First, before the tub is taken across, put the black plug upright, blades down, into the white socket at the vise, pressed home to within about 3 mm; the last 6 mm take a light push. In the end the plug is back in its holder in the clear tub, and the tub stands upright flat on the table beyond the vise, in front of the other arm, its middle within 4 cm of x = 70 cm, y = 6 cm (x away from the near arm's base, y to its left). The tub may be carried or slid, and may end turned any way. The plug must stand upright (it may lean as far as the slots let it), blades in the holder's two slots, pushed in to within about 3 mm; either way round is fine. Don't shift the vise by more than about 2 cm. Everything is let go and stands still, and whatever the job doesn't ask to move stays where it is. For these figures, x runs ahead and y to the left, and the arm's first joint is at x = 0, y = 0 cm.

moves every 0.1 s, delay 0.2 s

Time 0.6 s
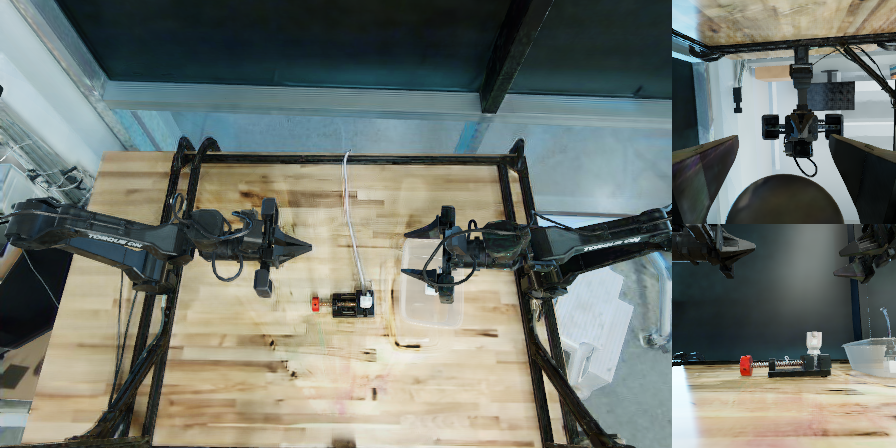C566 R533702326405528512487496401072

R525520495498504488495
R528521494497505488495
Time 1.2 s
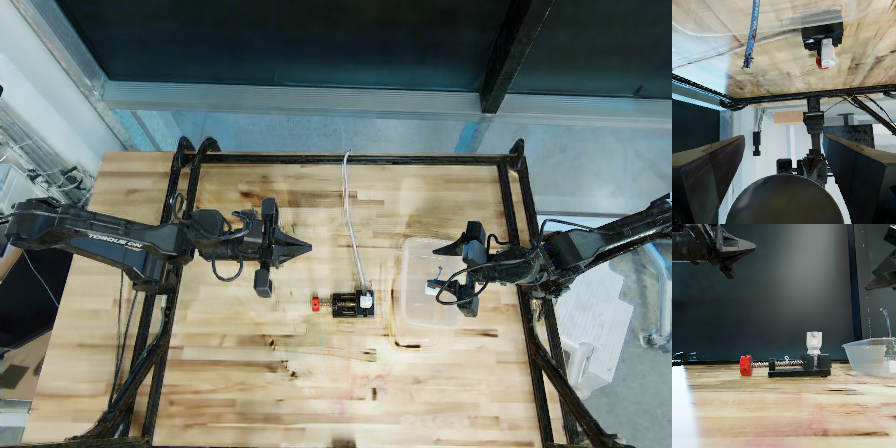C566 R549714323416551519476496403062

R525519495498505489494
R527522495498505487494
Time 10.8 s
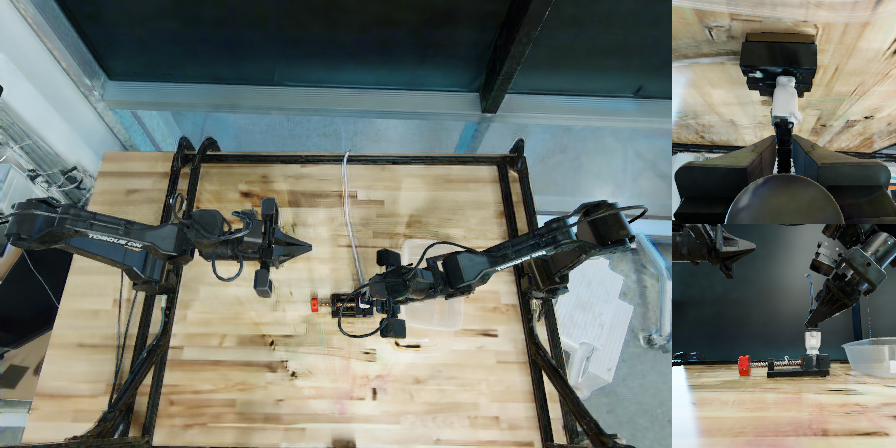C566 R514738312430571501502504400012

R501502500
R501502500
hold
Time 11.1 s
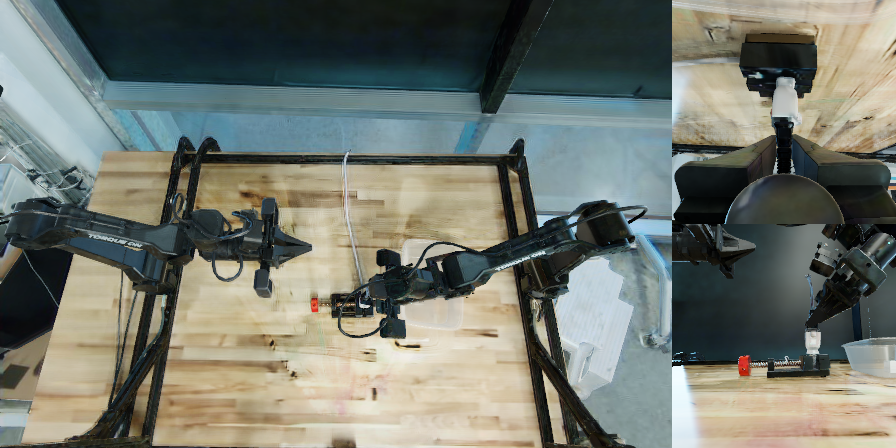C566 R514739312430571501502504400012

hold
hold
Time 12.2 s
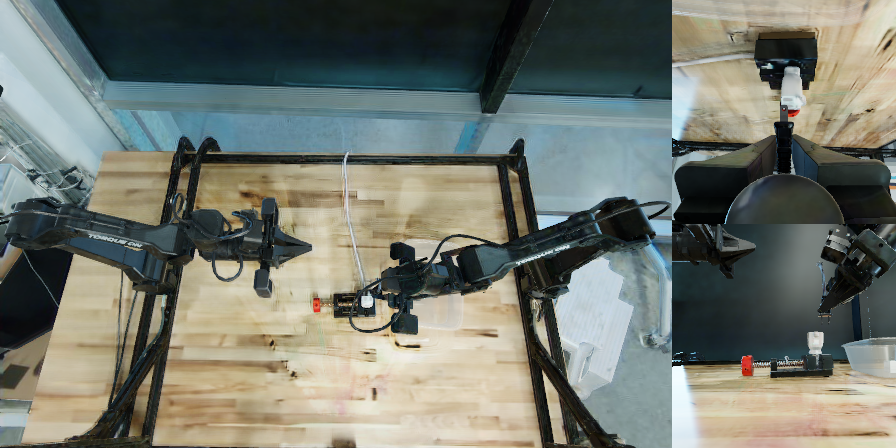C566 R521732314431572505497504400012

R532502511499510501490
R533502510499510500490
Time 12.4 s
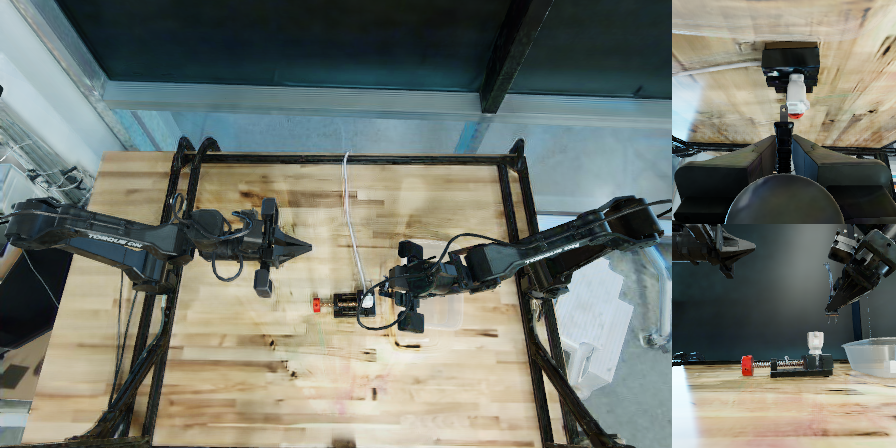C566 R525731315431572508493504400012

R534500510499510501490
R533501510498510501490
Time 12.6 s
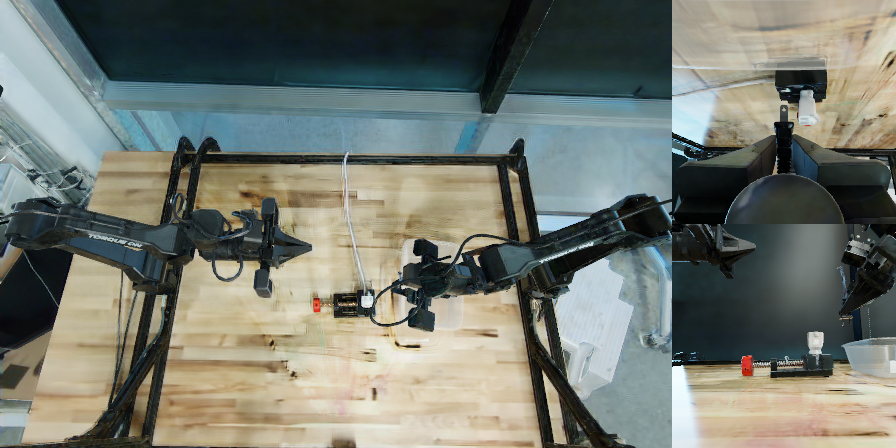C566 R532732317432572512486503401012

R532506510498510501490
R532509510499510501490
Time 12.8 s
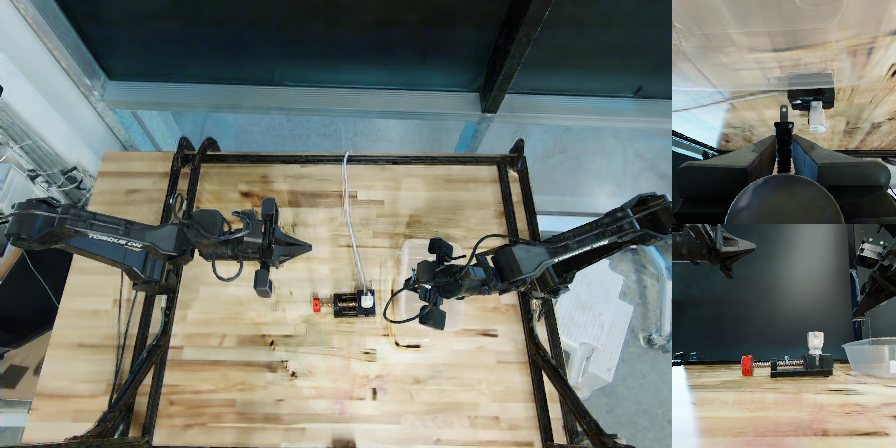C566 R539733319433572517479503402012

R530510510499510501490
R516504506499506501490
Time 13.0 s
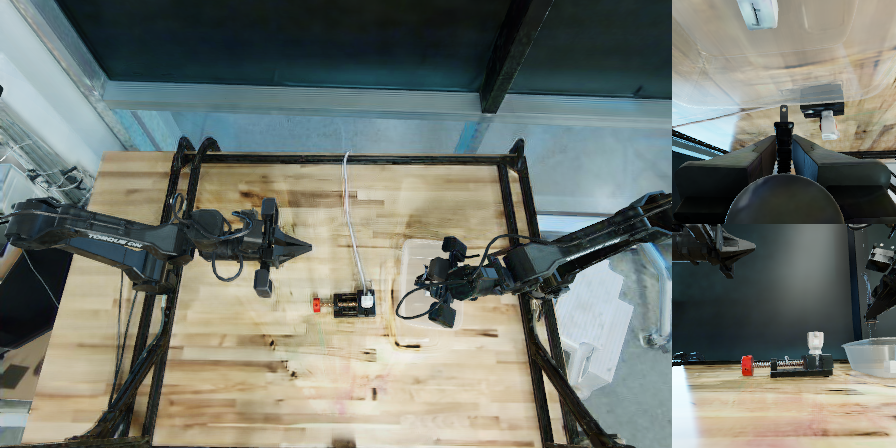C566 R546734321434572520473502404012

R506508502499503501490
R504513501
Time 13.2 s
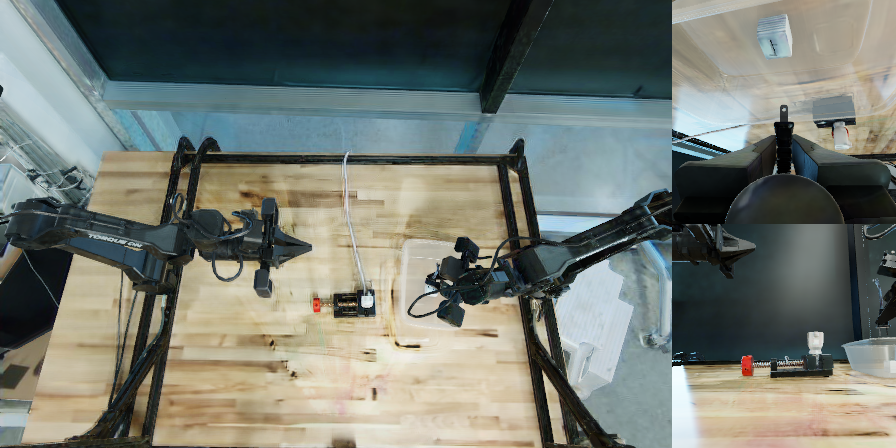C566 R551736323435572524467502406012

R505516501500502501490
R503511501
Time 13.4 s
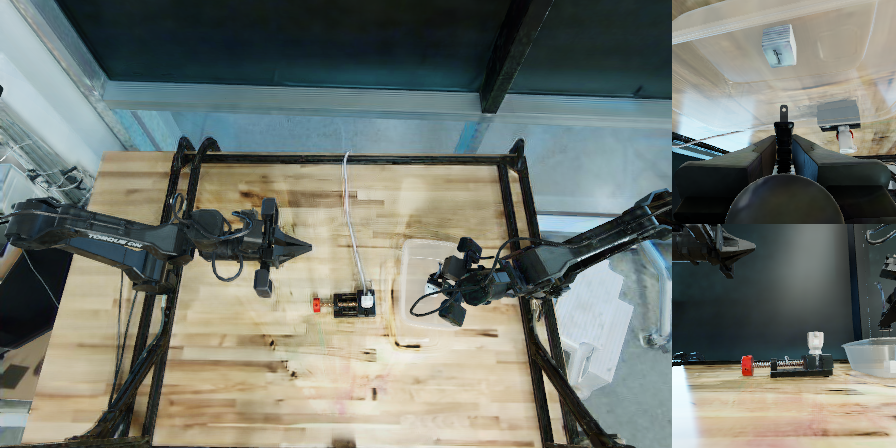C566 R553738324436572525465502406012

R502508501499502501490
R500504501
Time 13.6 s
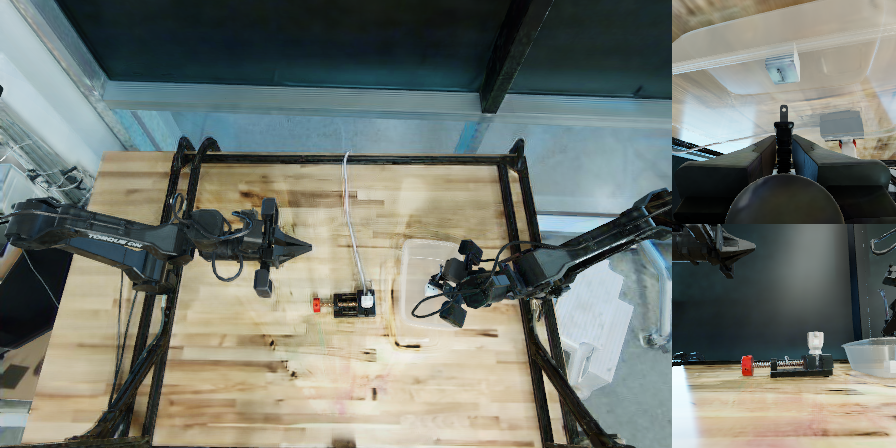C566 R554742324436572526464502407012

R500504500
R499504499
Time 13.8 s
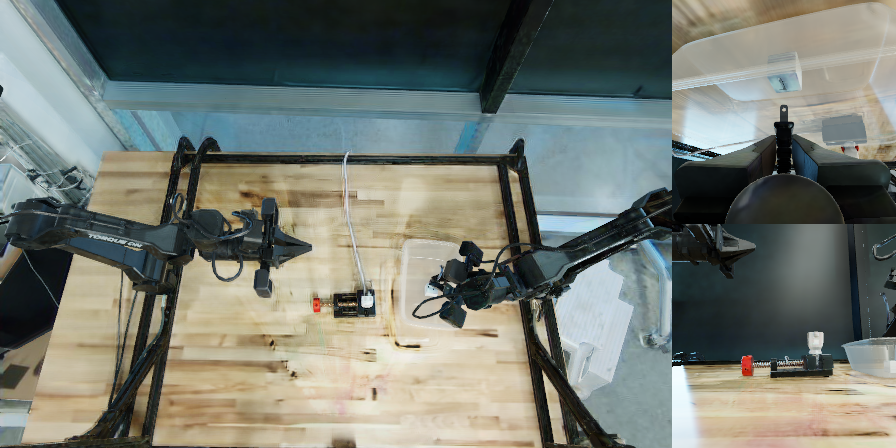C566 R554743324436572527464502407012

R499505500
R498503500
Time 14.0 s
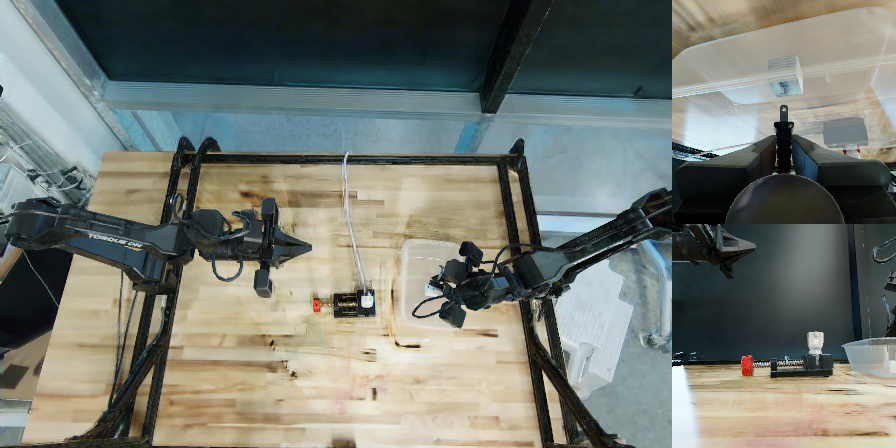C566 R555744324436572527463502407012

R499503500
R499504499
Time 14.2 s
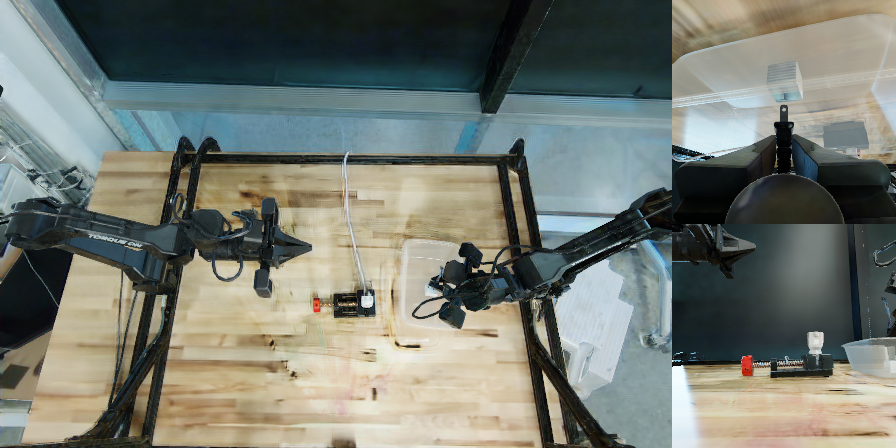C566 R555746324436572527463502407012

hold
hold
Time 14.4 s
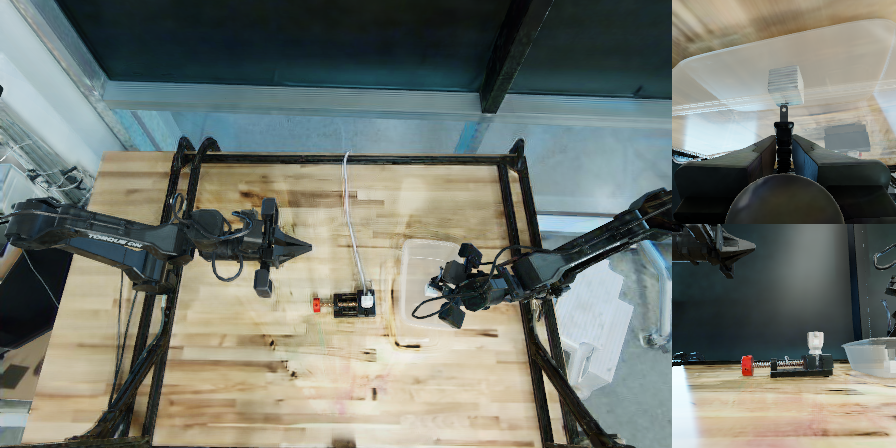C566 R555747325436572527463502407012

R499498500
R499498500
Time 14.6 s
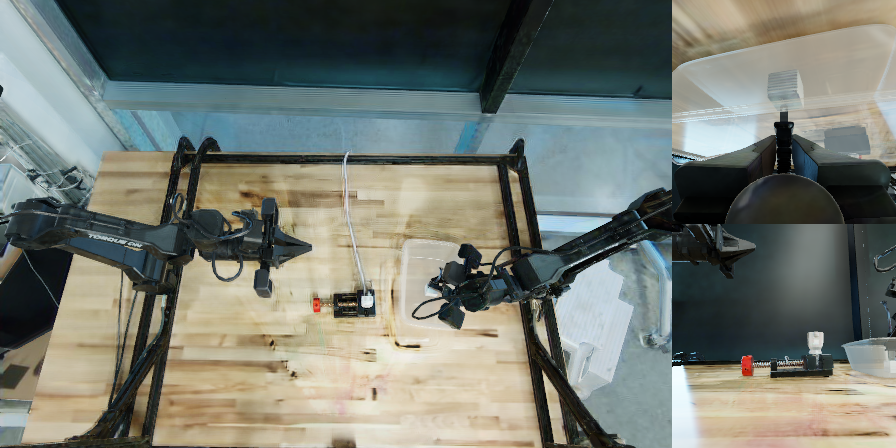C566 R555747324436572527463502407012

R499498500
hold
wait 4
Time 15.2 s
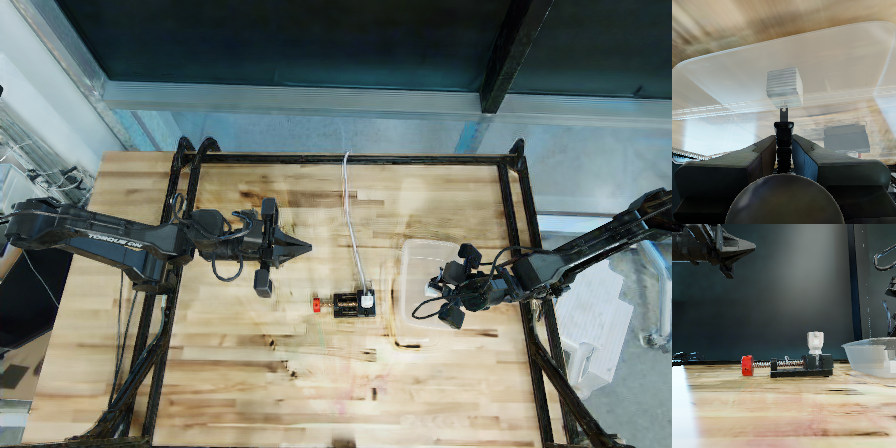C566 R555747324436572526463501407012

R499502500
R499505499500499500490
R500505499
R500505500
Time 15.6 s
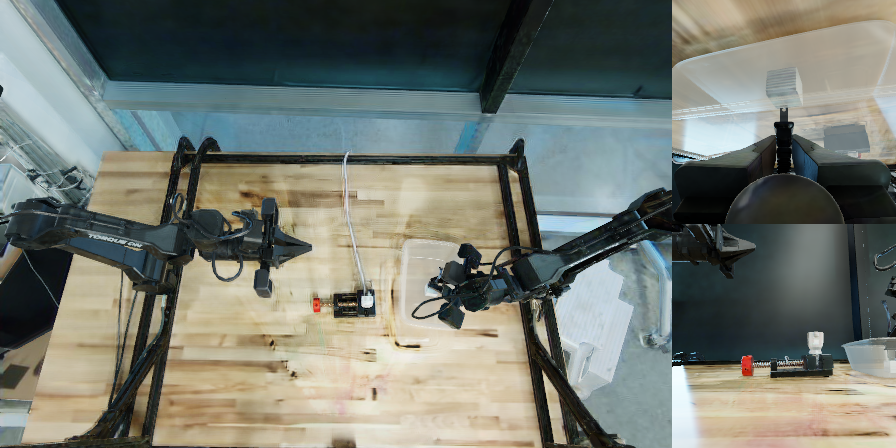C566 R554747324436572526463501407012

R500505501
R500506500
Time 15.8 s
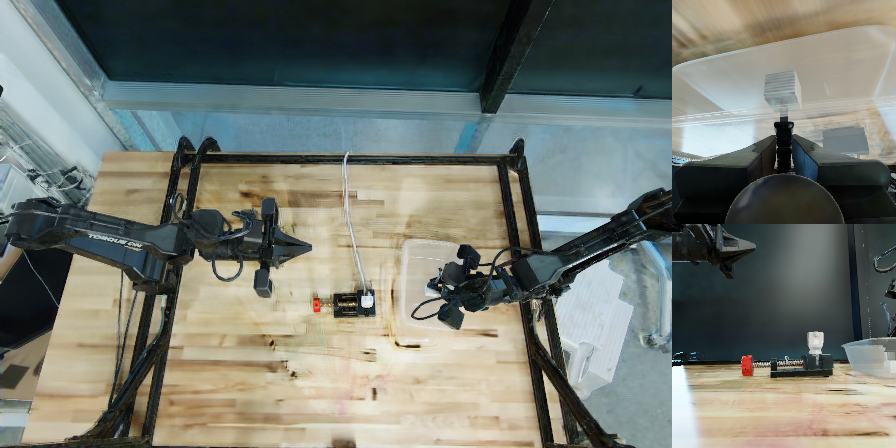C566 R554748324435572526464501407012

R501507500
R500504500
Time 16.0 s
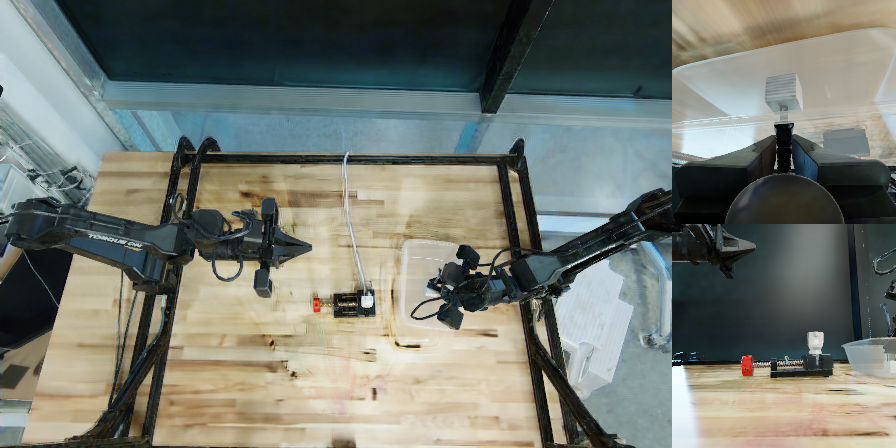C566 R554749324435572526463501407012

R500503500
hold
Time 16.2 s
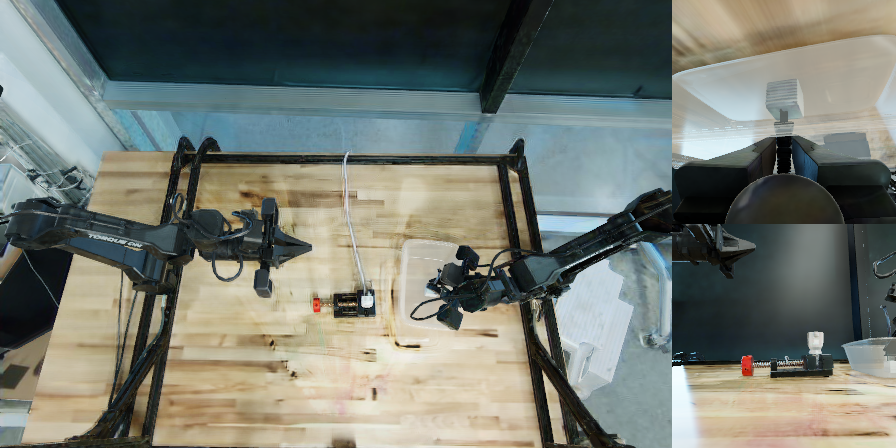C566 R554750324435572526464501407012

hold
hold
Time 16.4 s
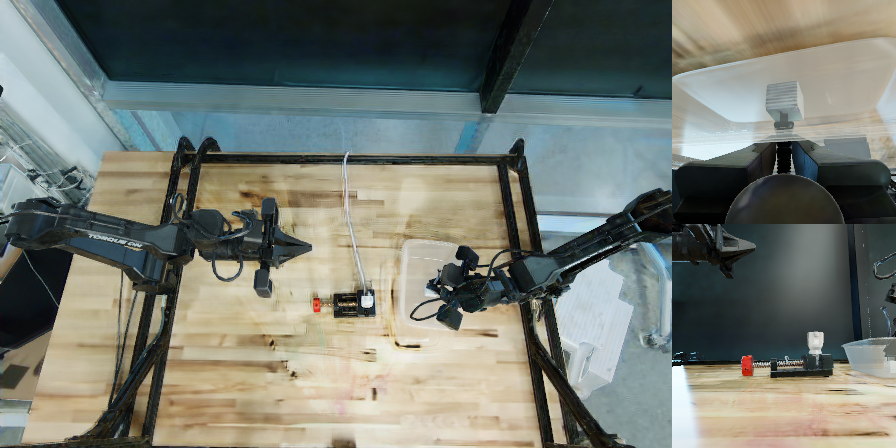C566 R554751324436572526464501407012

hold
R500500500500500500524
